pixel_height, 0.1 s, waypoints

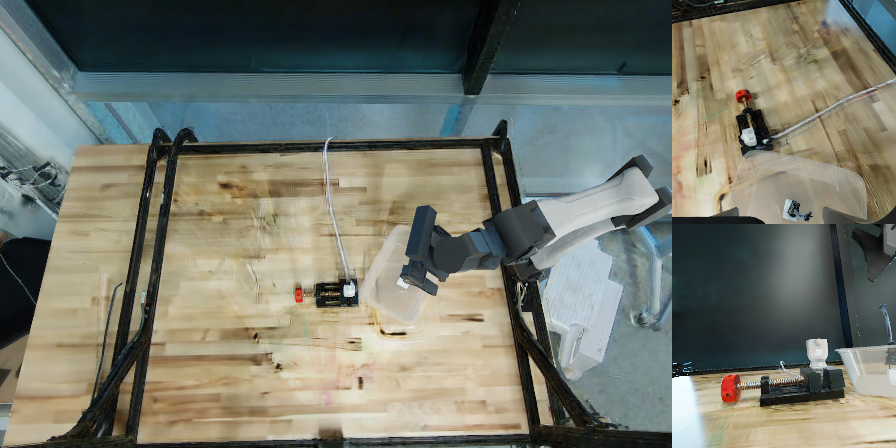R 154 845 271, -68 70 22, 29 -2 96, 73. Camera 1041, 0 92 39, 100 0 0

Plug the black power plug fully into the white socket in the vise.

R426273169500543501500
